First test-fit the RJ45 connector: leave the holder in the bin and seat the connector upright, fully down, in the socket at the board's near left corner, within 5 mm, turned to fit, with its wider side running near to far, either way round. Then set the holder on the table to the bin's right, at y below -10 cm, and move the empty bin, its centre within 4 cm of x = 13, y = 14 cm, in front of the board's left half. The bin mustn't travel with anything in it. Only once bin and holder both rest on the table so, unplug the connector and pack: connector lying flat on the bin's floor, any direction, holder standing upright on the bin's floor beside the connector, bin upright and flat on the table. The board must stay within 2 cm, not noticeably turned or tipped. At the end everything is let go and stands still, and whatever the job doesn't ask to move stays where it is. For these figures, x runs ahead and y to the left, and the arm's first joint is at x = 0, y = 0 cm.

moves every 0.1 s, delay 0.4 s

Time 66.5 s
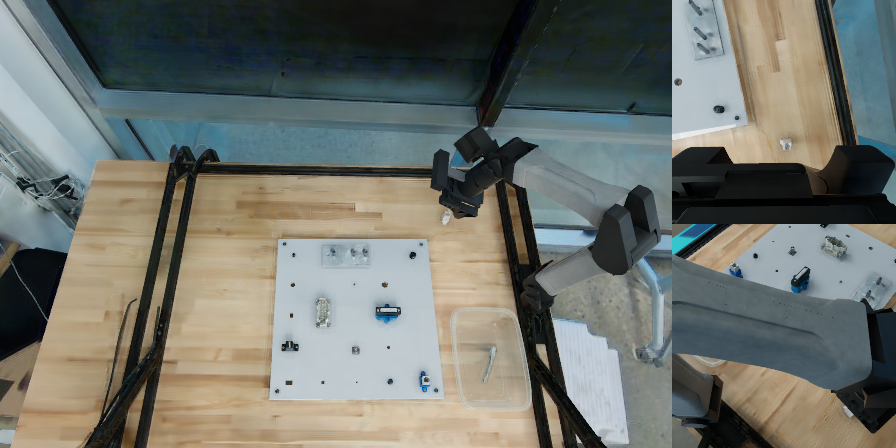C564 R581737377467594508519498598049

R506522497495503498500
R506522497495503498500
R506519497496503498500
R505516498496503499500
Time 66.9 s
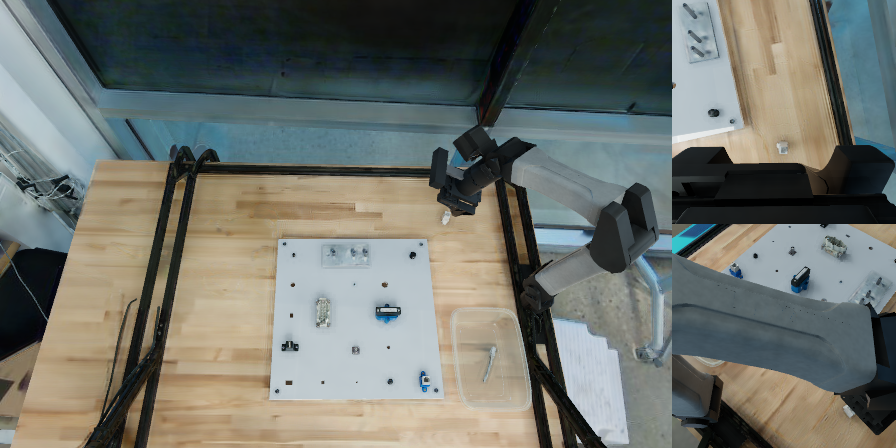C564 R580737378466593509520497598049

R505514498496503499500
R505514498496503499500
R505514497496503499500
R505512497497502499500
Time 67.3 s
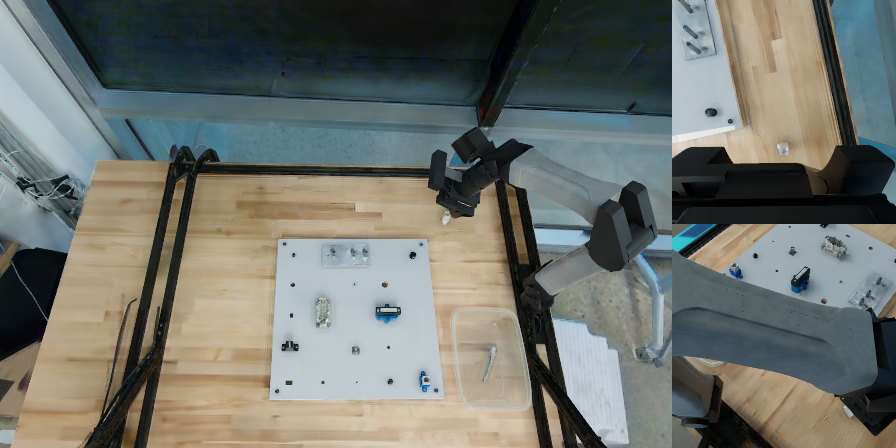C564 R580739378466594509520498598049

R503507498
R500502500
hold
hold
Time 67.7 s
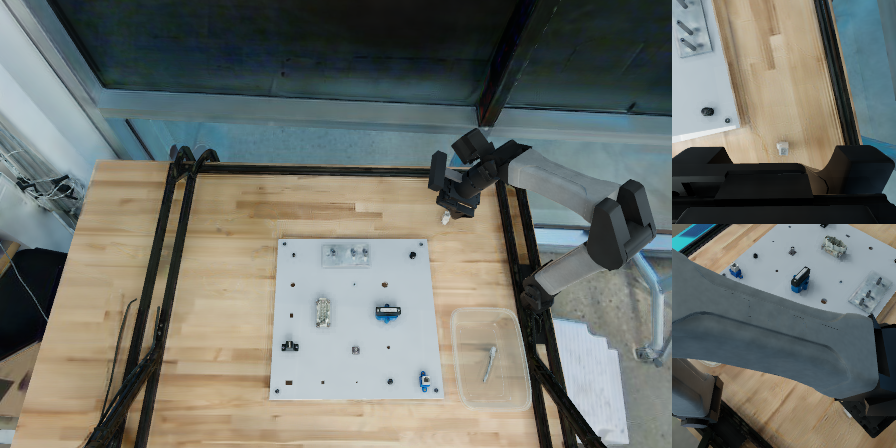C564 R581742378467594507521500598049

hold
hold
hold
R497505503500501500487
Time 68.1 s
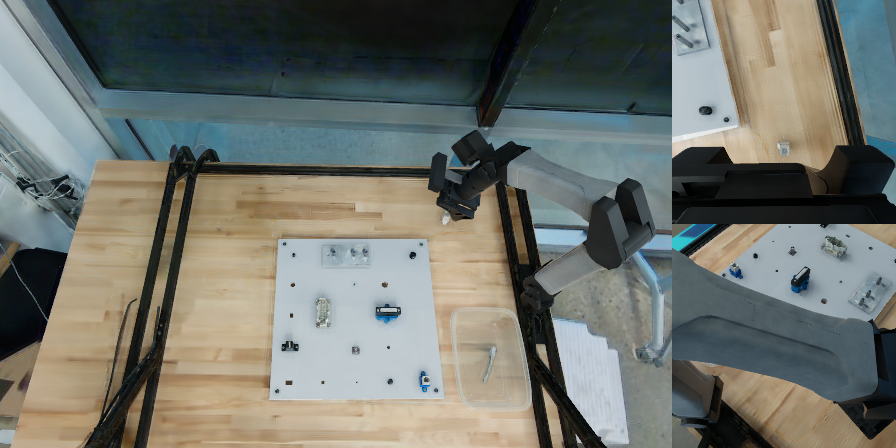C564 R582743378467594507521500598049

R493511506501503501487
R493510506502502501500
R493511504502502501505
R493510504
R494510503
R496510502
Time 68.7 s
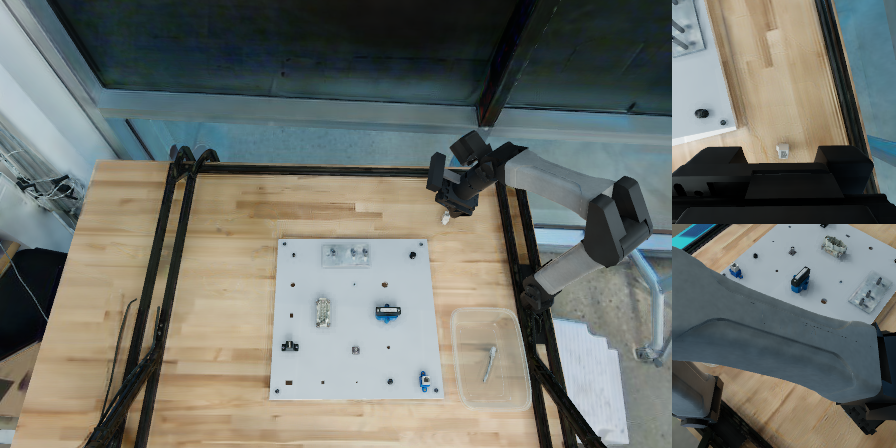C564 R581745379467594507523501597034

R496509501501500499500
R496508501
R498508500
R499508497500499498500
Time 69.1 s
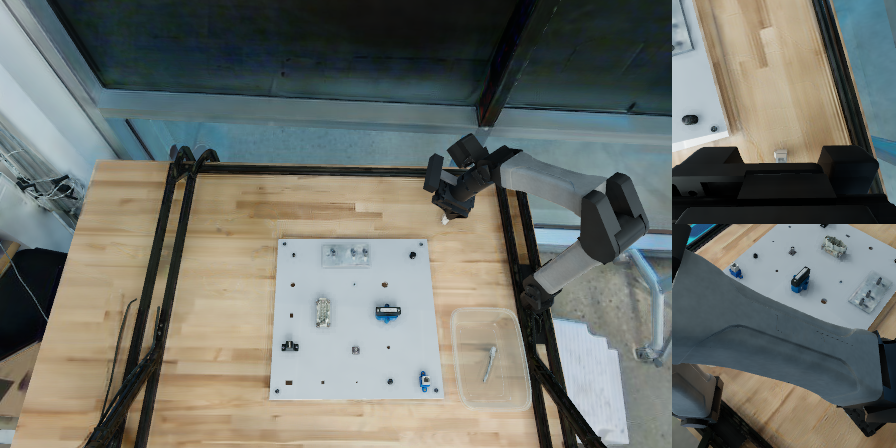C564 R580748380466594508526501597036

R500507497
R499505498
R499503498
R499501498
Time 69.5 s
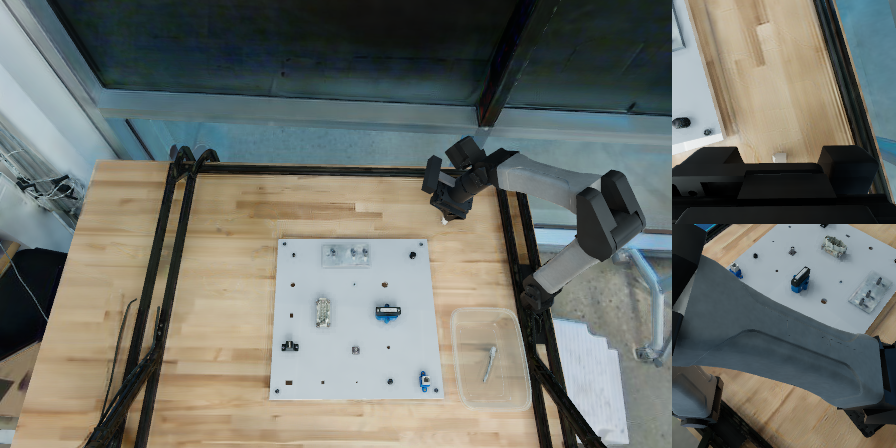C564 R580751380466594508526501596036

R499501499
R499500499501499499465
R499500499501499499465
R499500499501499499479
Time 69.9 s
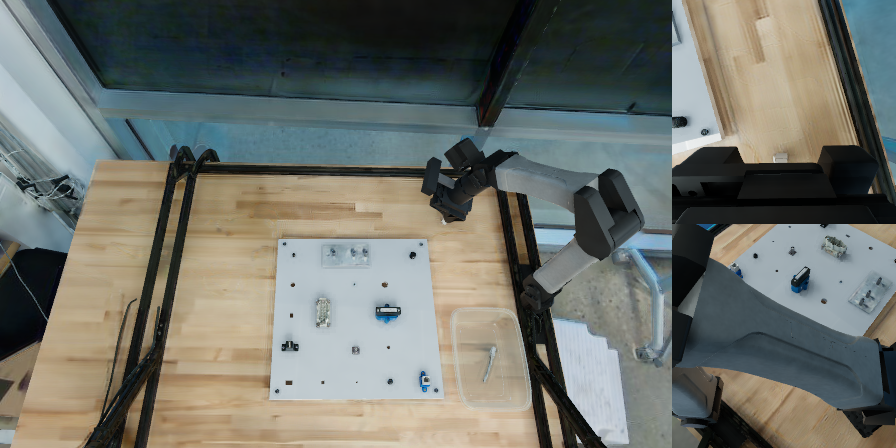C564 R580752379467594507527502596036

R499500499501499499486
R499500499501499499486
R500500499500499499486
hold
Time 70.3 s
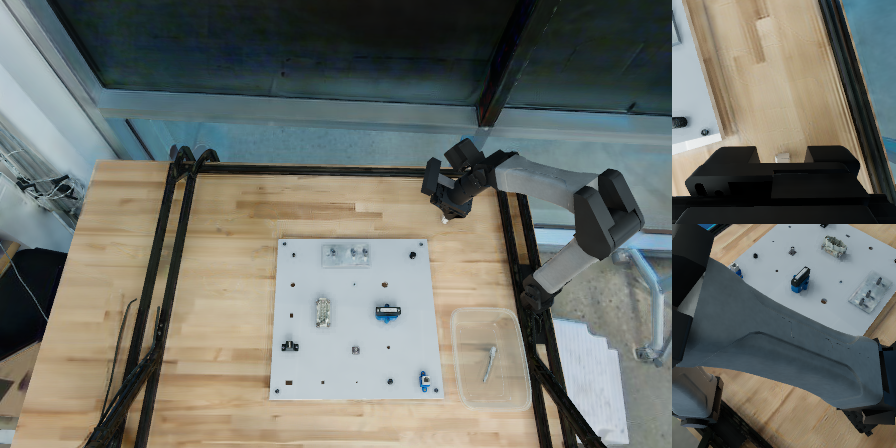C564 R580752379467594507527502596016

hold
hold
hold
R503492495498499498490
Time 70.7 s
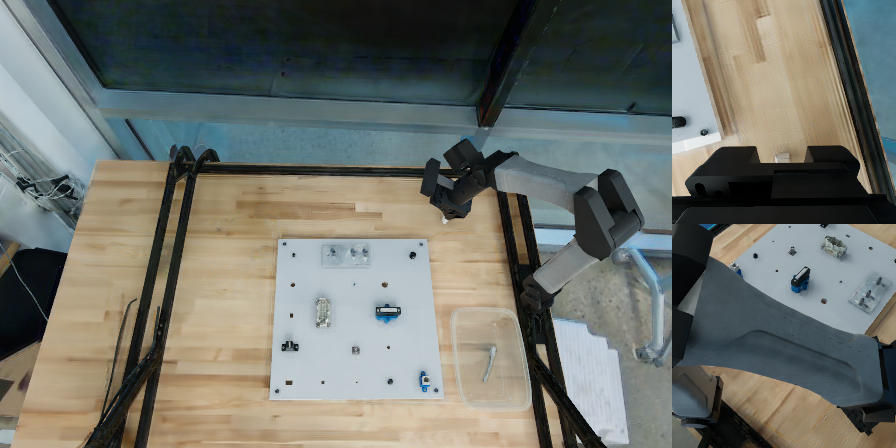C564 R580752379468594508526501597016

R506484490496499497490
R506466490496500497490
R506448492496501497490
R503438486500503500490
R503436476502505501490
R507453458501504500490
R510469451500505499490
R511483455500505499490
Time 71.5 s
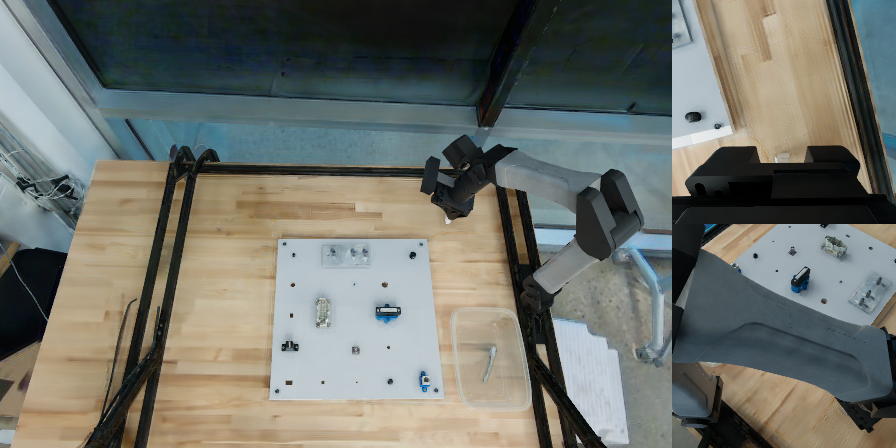C564 R580746378470595504526504597016

R516492454498505497490
R517496453498506496490
R516495454499505496490
R516494453499505497490
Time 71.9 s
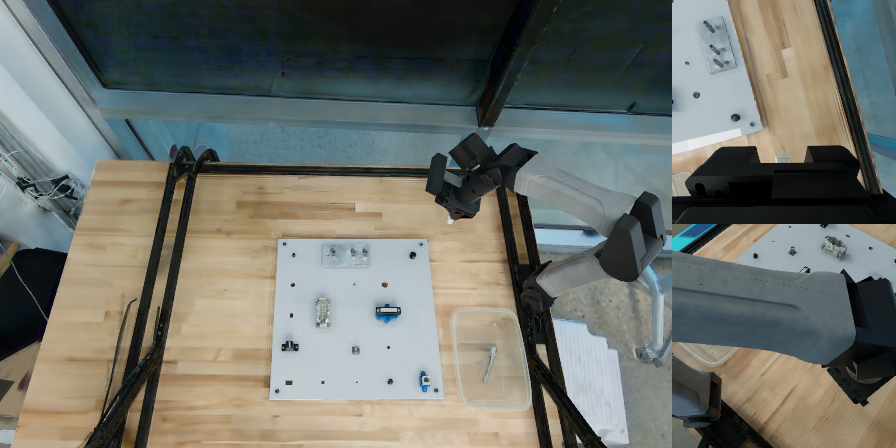C564 R577733368466594508525500597016

R516494454500506497490
R516495456500507497490
R516497456499504497490
R516497457499502498490
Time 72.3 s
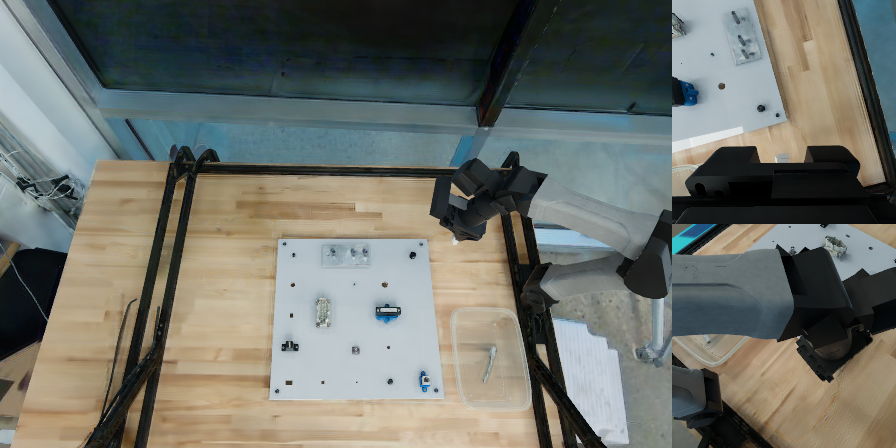C564 R578732353467594508525500597016

R516498459500501498490
R515498458500499498490
R514499459500497498490
R513499461500497498490
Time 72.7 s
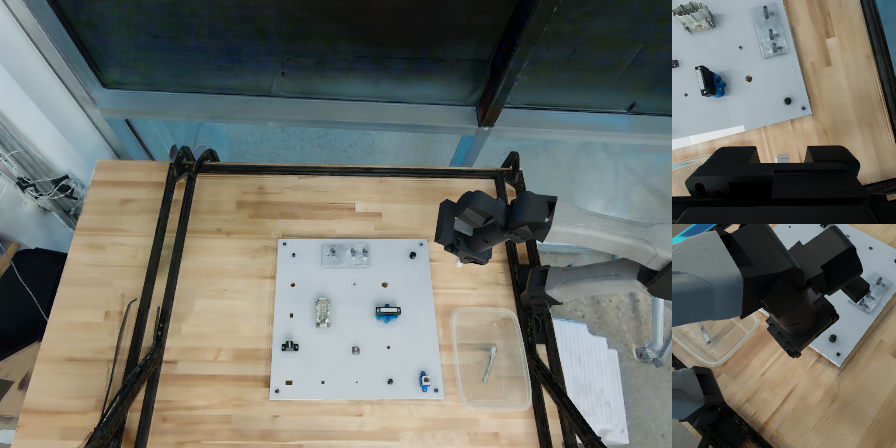C564 R579731338467594508522500598016

R513499462500497499490
R512499463500497500490
R511500463500496500490
R509499478
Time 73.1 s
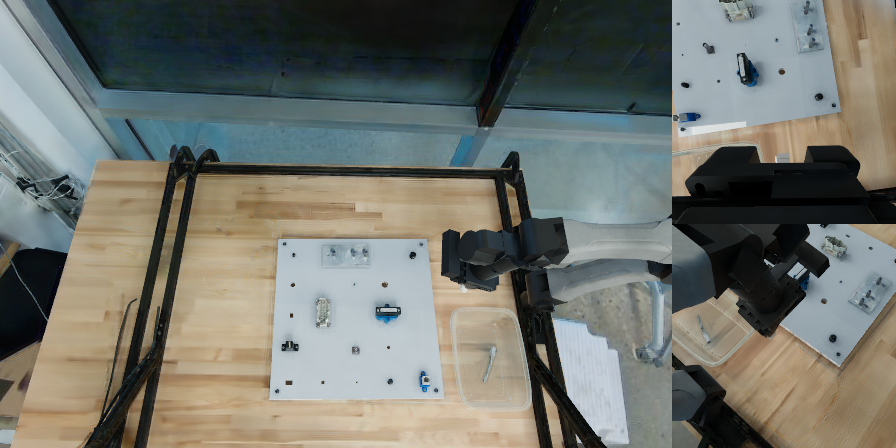C564 R579731323466594504512500599016

R506501478500499500490
R502502473500497500490
R501503464500493501490
R497500471499496502490
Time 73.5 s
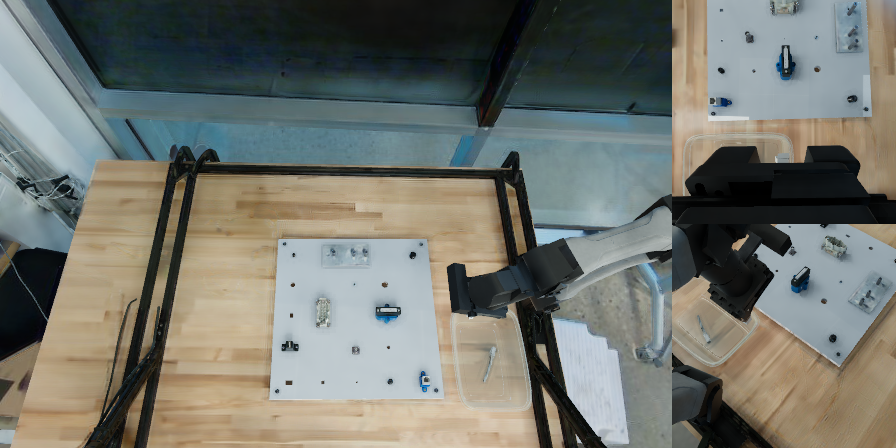C564 R581731308464593499499501600016

R493507478497498504490
R490516481497499505490
R492526486498499505490
R494530491499499503490
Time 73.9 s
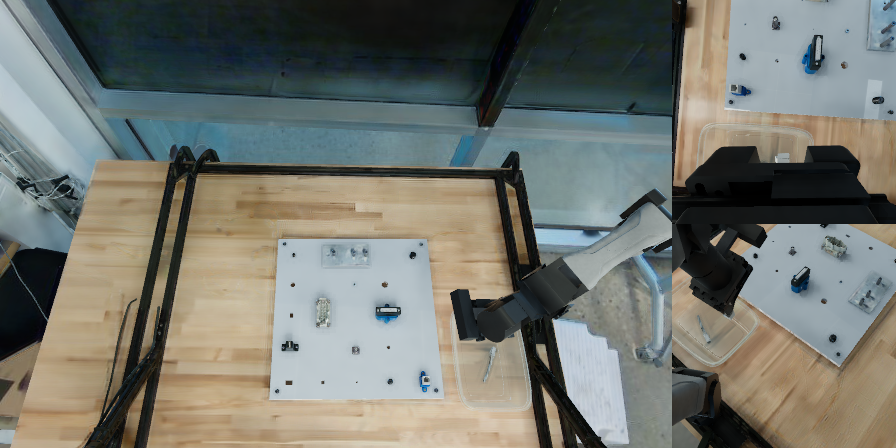C564 R584734299468595497490500599016

R493524496498501504490
R490511496497501505490
R490508496498501504490
R492507498498501503490
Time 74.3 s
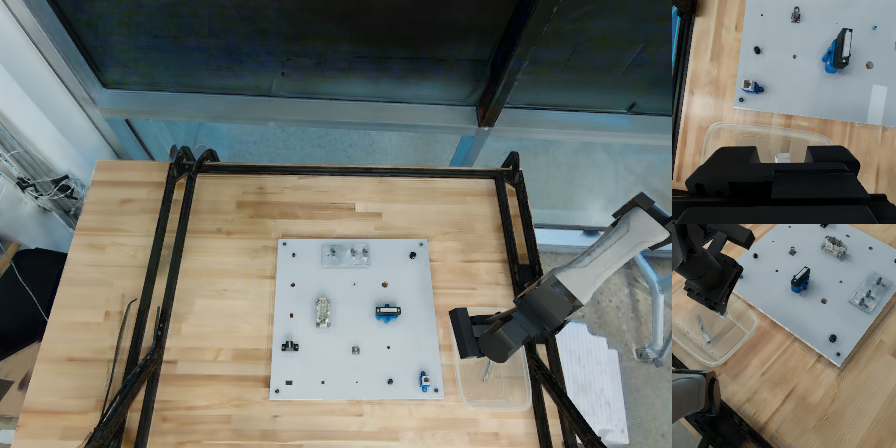C564 R584741294467594495486500599016

R495510500
R498510502
R497505501
R497504501500501501490
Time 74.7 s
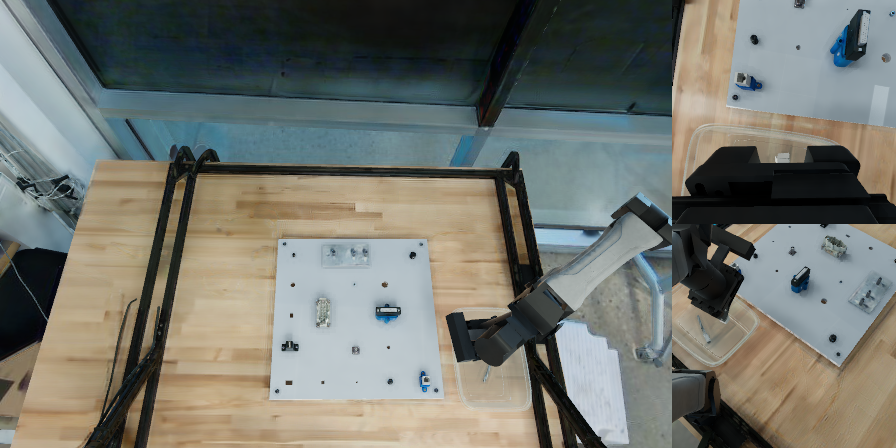C564 R584746293466594494485501599016

R498504502
R500506504501501499490
R501506505
R500503503
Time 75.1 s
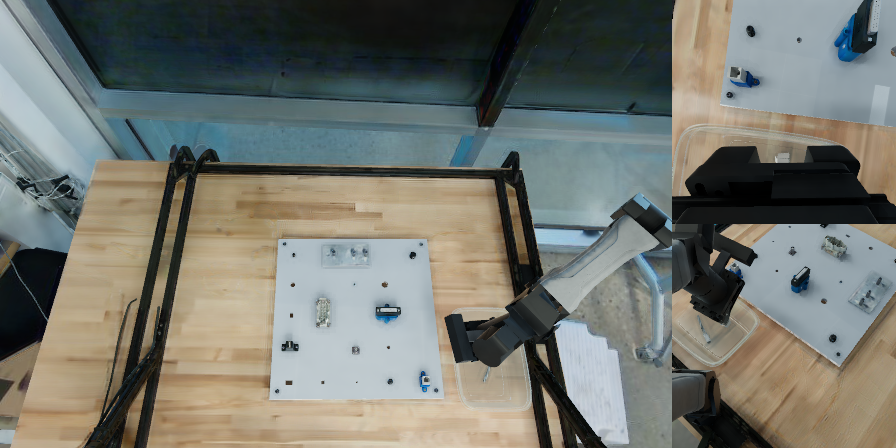C564 R584750293466594494485501599016

R499501502
R498499501
R497499501
R497499501
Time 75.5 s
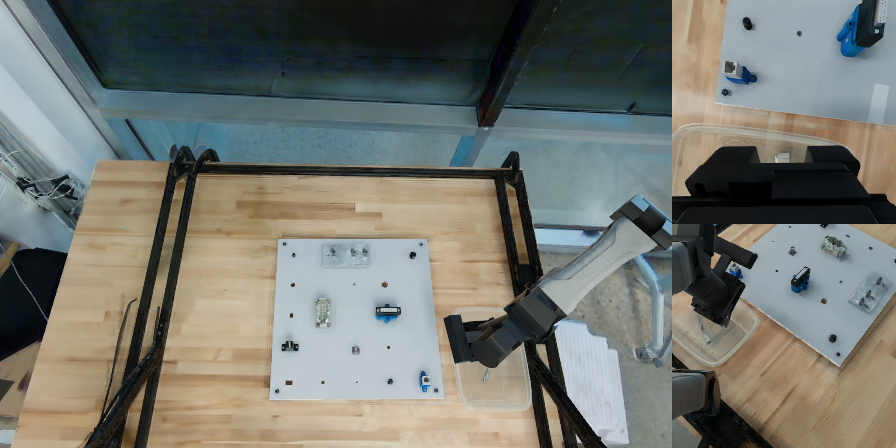C564 R585752294468595495485500599016

R497499501
R498499501
R499499501
hold
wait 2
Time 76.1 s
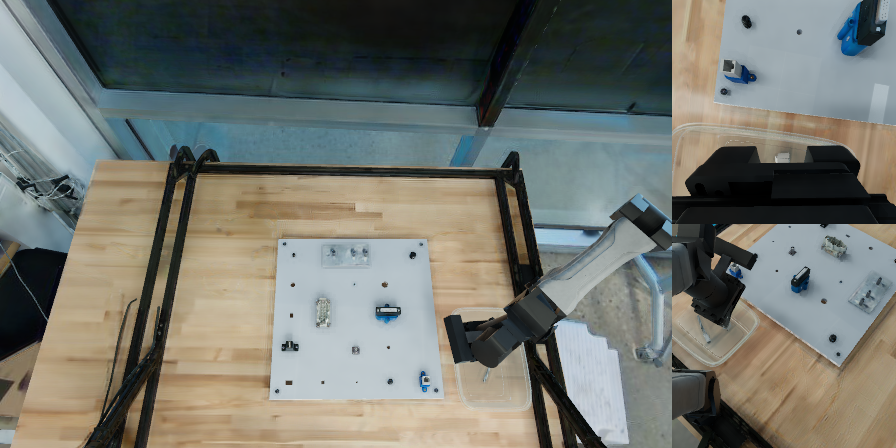C564 R585752294468594495485500599016

R499499501501500500521
R499499501501500500521
R499499501501501500520
hold
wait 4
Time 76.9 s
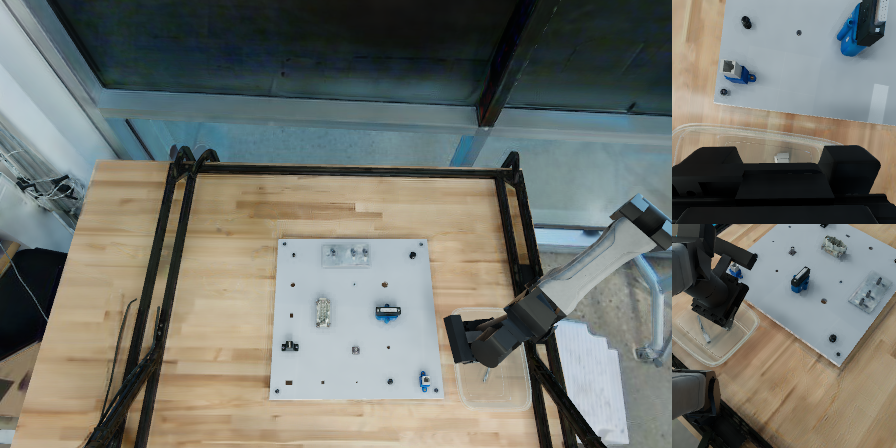C564 R585752294467594496486500599036

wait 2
R504488503501500498500
R509476506502500496500
R509462505502501497500
R509454504501502498500
